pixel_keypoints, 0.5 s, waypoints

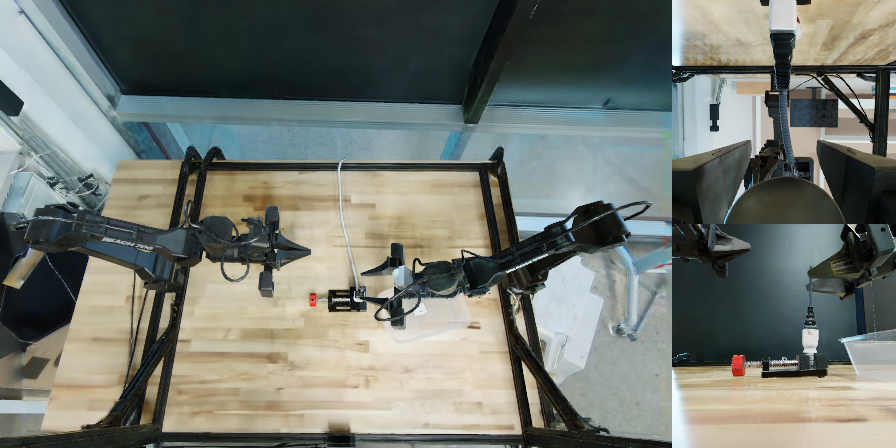R 67 143 889, -96 6 27, -6 91 -41, 52. Camera 1029, 0 -42 -91

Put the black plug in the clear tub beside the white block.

R574605563526587564524624571
